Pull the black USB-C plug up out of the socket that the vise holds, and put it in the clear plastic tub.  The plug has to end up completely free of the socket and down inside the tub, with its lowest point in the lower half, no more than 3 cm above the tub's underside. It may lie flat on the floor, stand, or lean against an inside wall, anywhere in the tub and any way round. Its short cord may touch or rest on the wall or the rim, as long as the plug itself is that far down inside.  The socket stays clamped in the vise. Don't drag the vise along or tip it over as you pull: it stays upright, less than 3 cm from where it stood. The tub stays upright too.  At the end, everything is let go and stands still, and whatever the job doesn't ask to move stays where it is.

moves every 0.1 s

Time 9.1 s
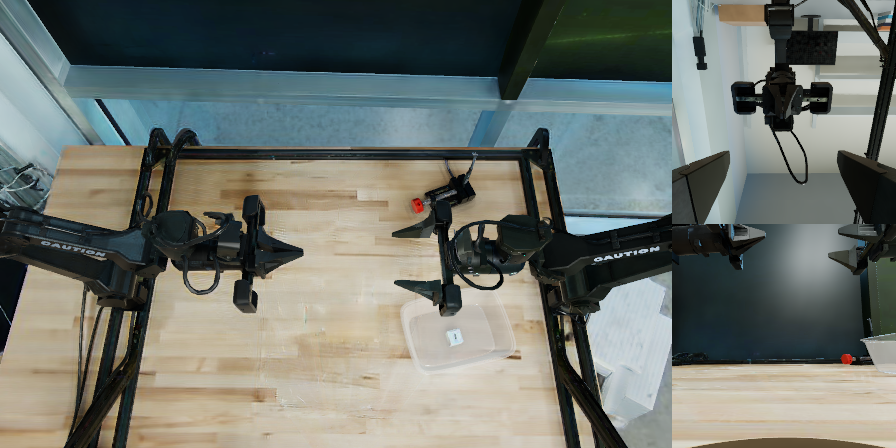C564 R524688328400501499501501400080

R509507510498506498500
R518514521497512495500
R517513519497511495500
R517513519497511495492
R520515522496512495492
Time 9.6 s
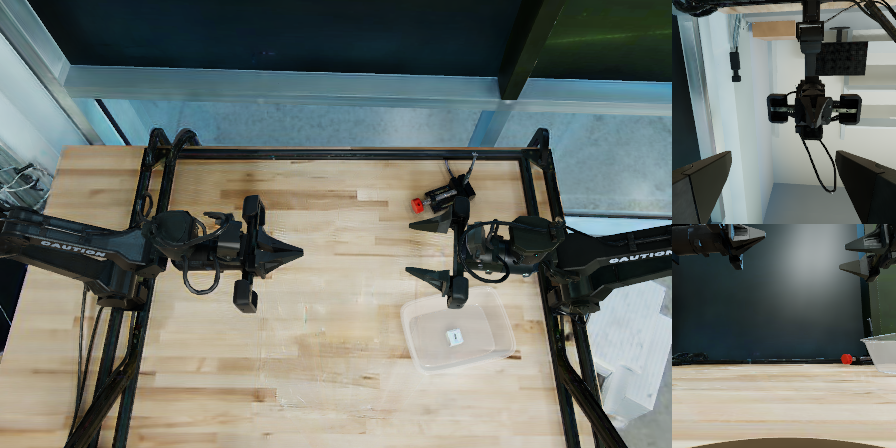C564 R532693336401507515485497401075

R516514519497510495495
R517514519497511495495
R520515521497513495495
R517514519497511495500
R517513519497511495495
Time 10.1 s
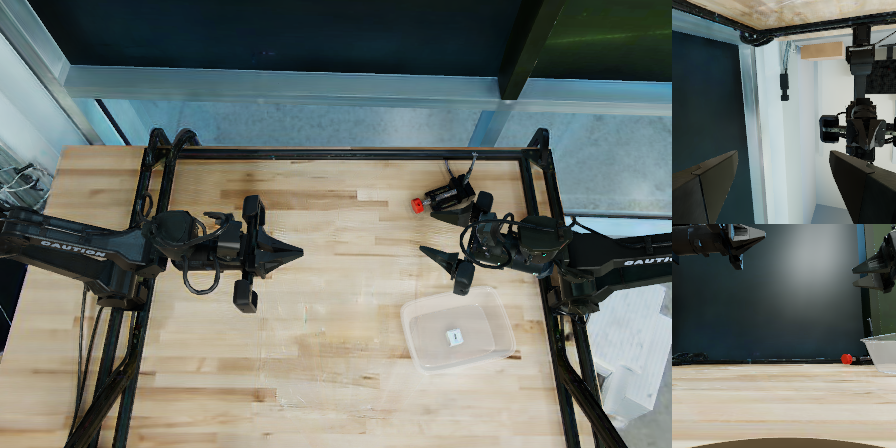C564 R541700346407517534465495407067

R520515522496512495500
R517513519497511495500
R517514519497511495500
R520515521496512495500
R517514519497511496500
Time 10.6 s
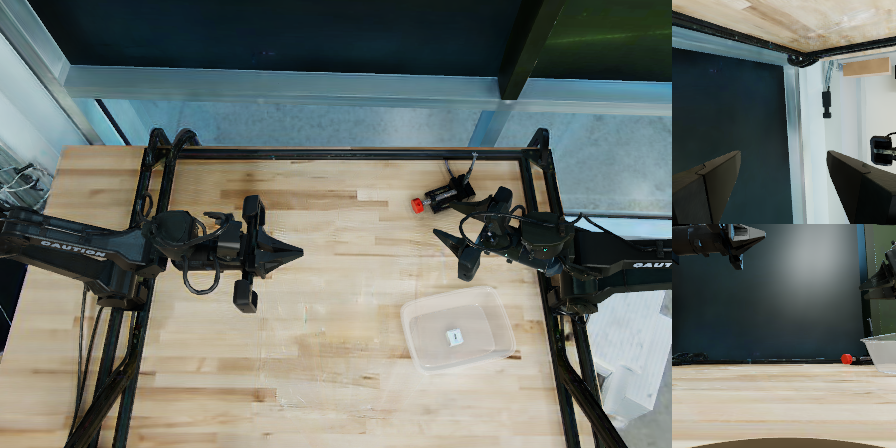C564 R550706355417526549448493415064

R517513519497511495492
R520514522496513495492
R517512519497511495495
R517513519497511496495
R520516522497512495500
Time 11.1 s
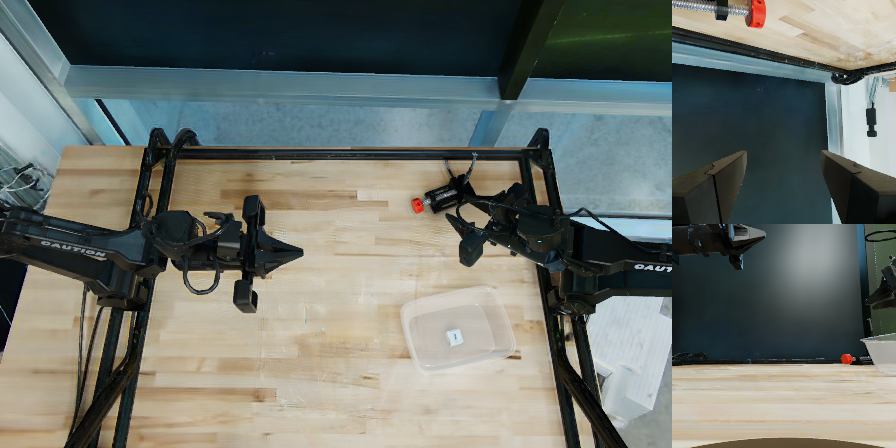C564 R560713366432536564430494429054

R517514519497511495500
R516513519497511495495
R519515523496513495500
R516514519497510495500
R516514519497510495500
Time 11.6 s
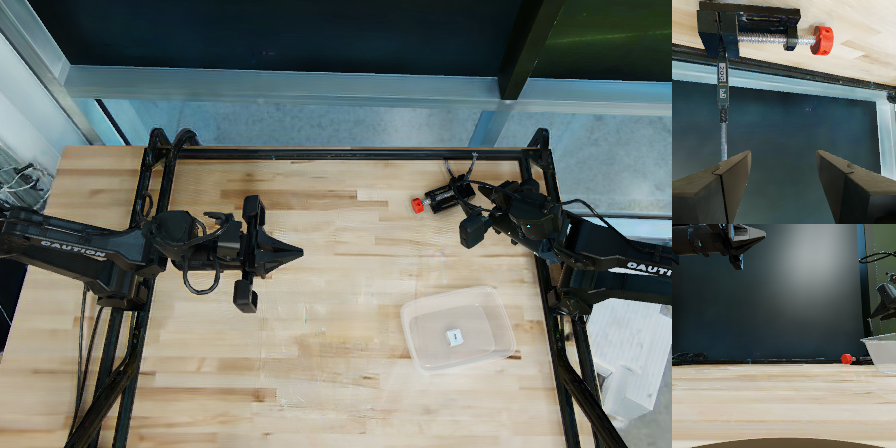C564 R569720376449544574417497444048

R516515520497511495500
R516514520497511495500
R510511516498507497492
R507509514498505498492
R505508511499503499495
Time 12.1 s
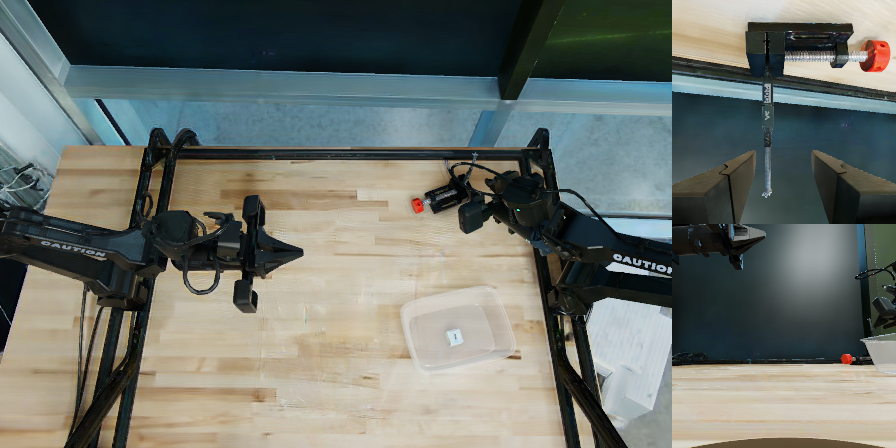C564 R575726384462550578410500456041

R504507509499502499500
R503506507499502499500
R503505506
R502504505500501499500
R502503505500502499500
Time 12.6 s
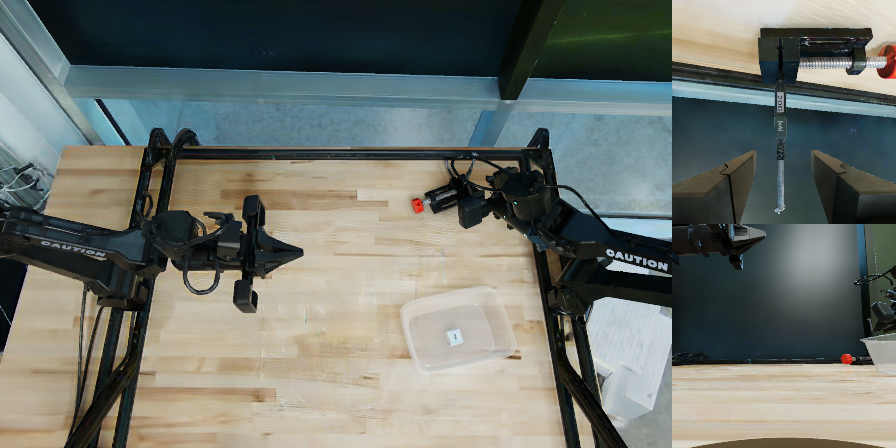C564 R576728387465551579409501459040

R502504504
R502504505
R501503503499501500500
R501502501
hold
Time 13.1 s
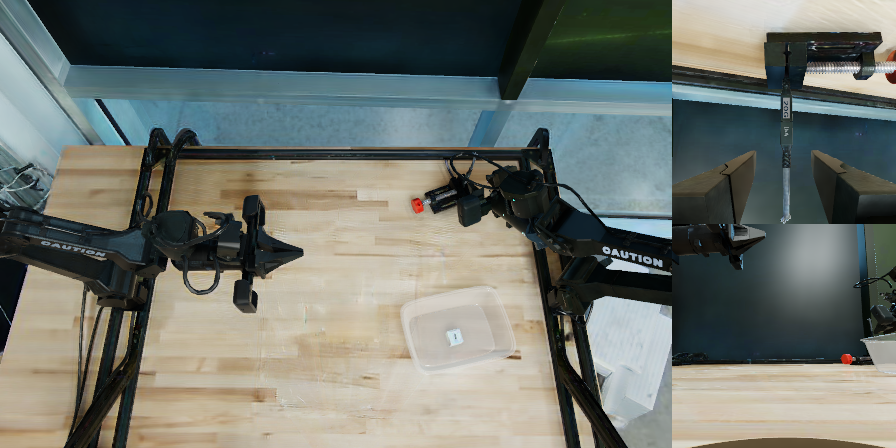C564 R577730389467552579408501460040

hold
hold
hold
R496503507500500500494
R493506512500501500494
R495505511
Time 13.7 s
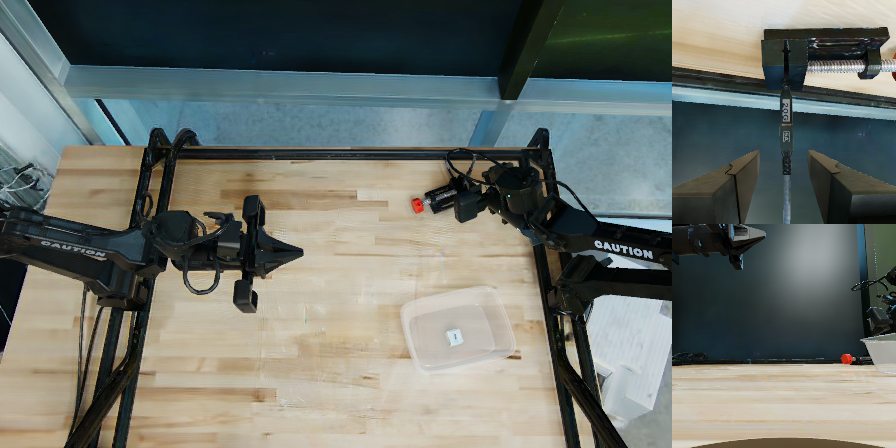C564 R576731391467552579408501461035

R496505508500500500494
R497505508500500499495
R496504508
R497503506
R498503505500501500494
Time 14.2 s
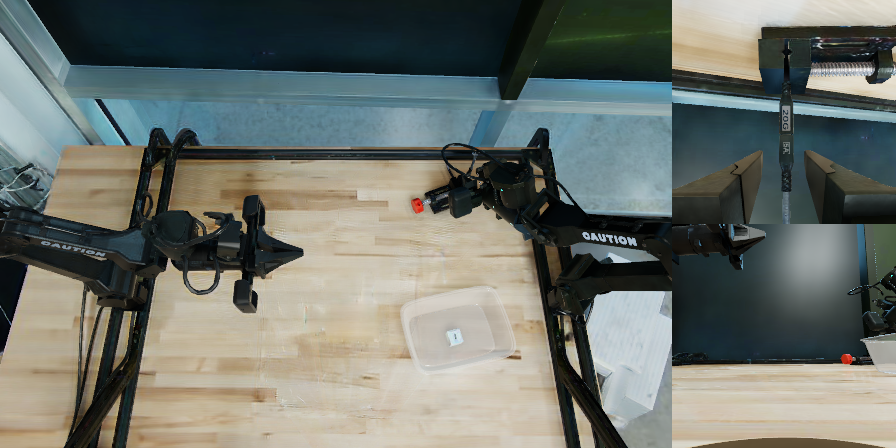C564 R574733395468552579408501461029

R498503505500501500494
R498502505
R498502505
R498503504
R499502503500500500476
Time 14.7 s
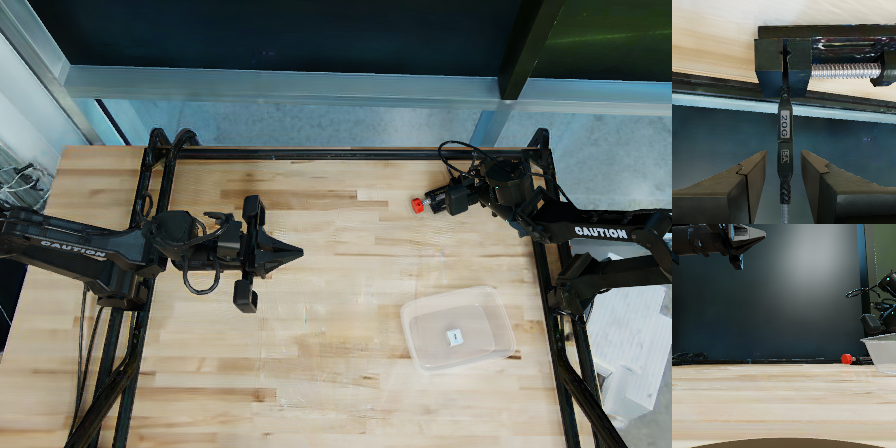C564 R573734397468552579407501462019

R500501501500500500476
R500500500500500500487
R500500500500500500491
R500500500500500500491
R500500500500500500491
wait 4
R500498500
R500497500
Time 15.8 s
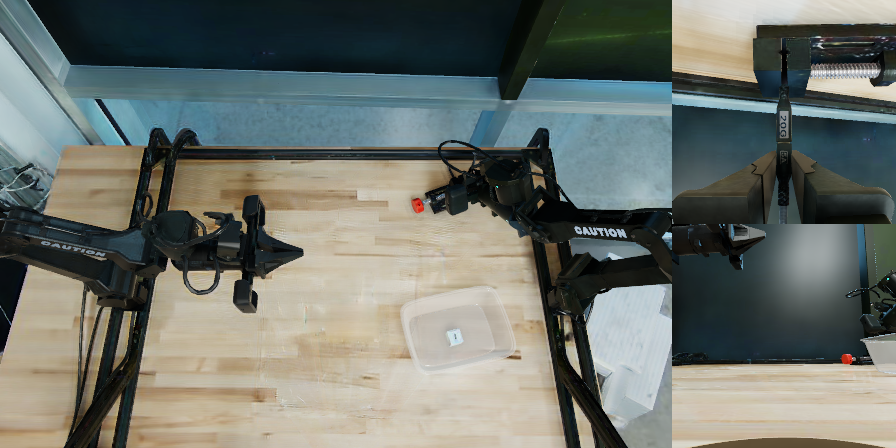C564 R573734397468552579408502462010

R500496500
R500496500
R500496501
R500495501
R499494501
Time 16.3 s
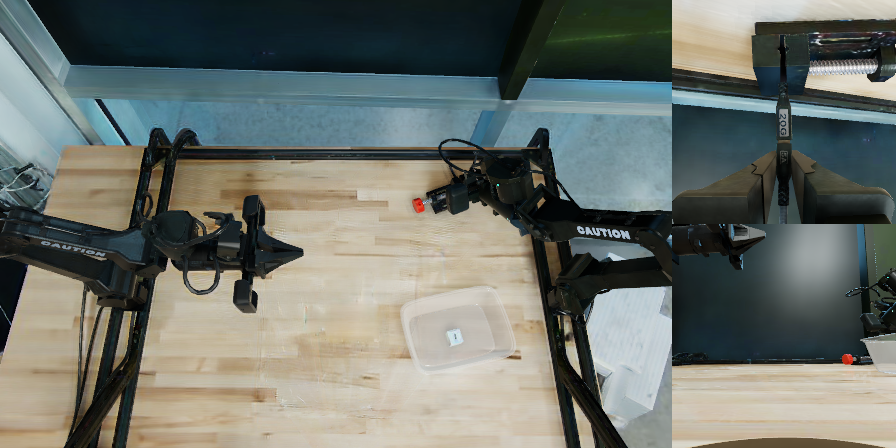C564 R573733397469553579408502462010

R499493500
R499492500
R499492500
R499491501
R500492500
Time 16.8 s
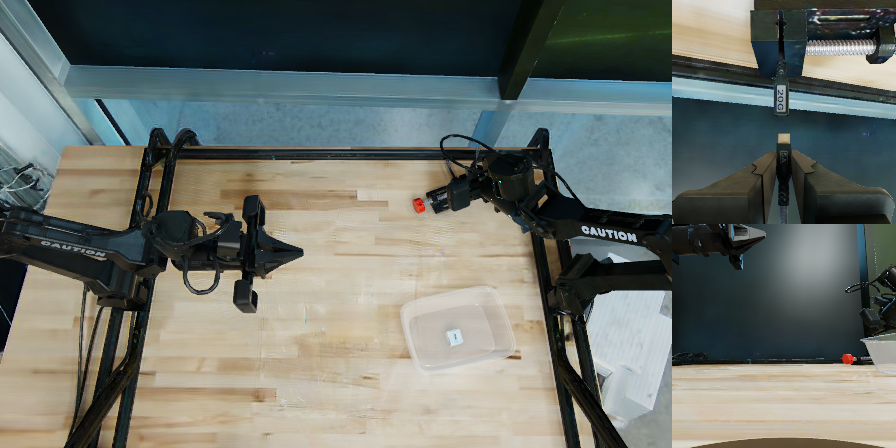C564 R573729397468552579408501462010

R500495500
R500498500
hold
hold
R499496485496495496491
R498491470493490491491
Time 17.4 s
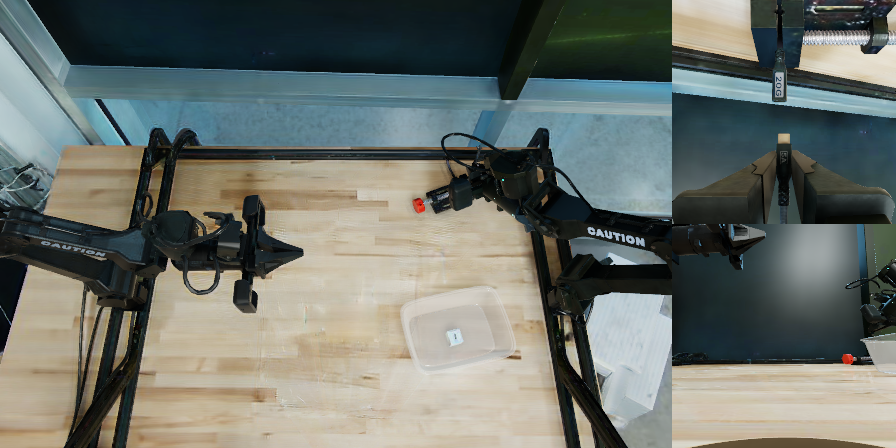C564 R573727394467555577409503459010

R499492476494492493491
R499495476494492493491
R499495470493491491491
R499496475494492493491
R500498475494493493491
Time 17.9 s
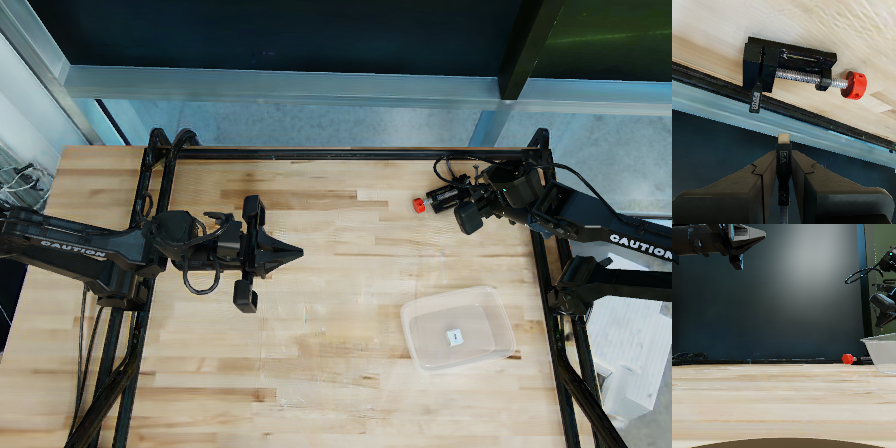C564 R573725381465568565417510445010

R499497470493491492491
R499498476495492494491
R500499476494493493491
R499499468493490491491
R499499475494492493491
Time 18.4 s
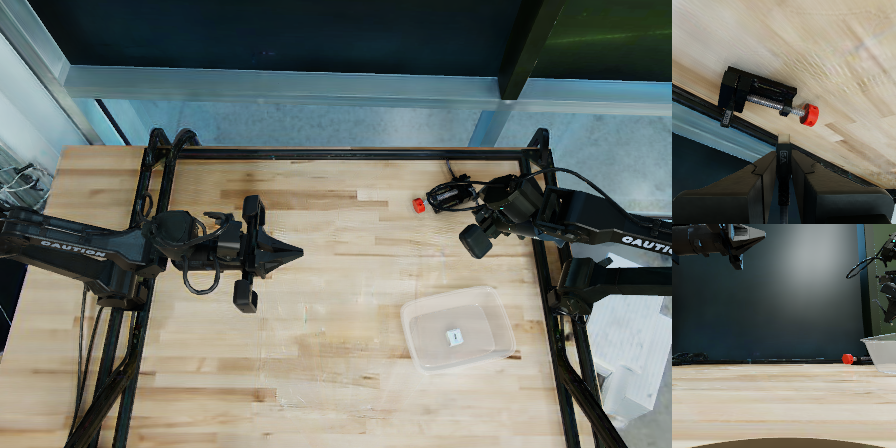C564 R572724366466580550429513431010

R500501476494493493491
R498501469493491492491
R499501474494492493491
R499501475494493493491
R499502469493491491491
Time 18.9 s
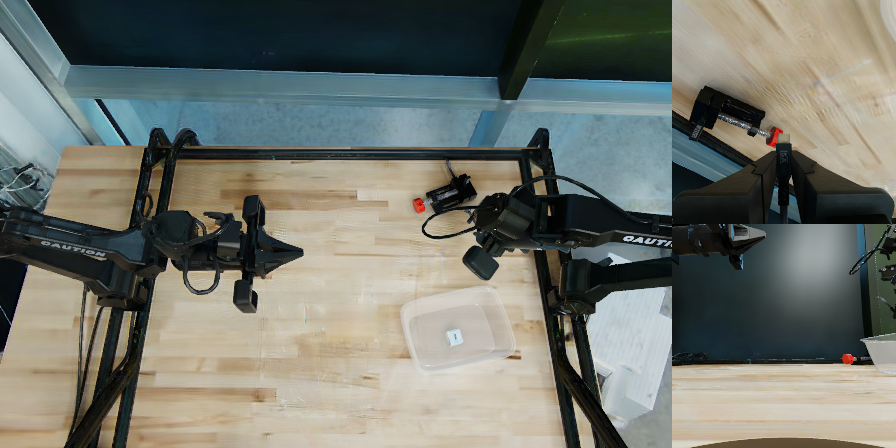C564 R571724353471588538441514421010

R499502475494492493491
R500503476494493493491
R500505469493491491491
R500504475494492493491
R499505475494493493491
